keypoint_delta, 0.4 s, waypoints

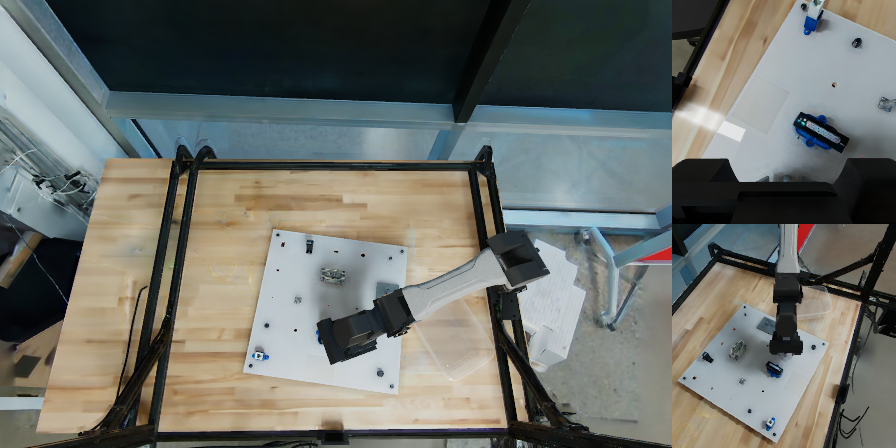R 72 1004 114, -43 89 -16, -35 0 94, 40. Camera 1052, 2 92 39, 100 -3 0

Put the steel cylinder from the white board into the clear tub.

R499500500488500539517500464
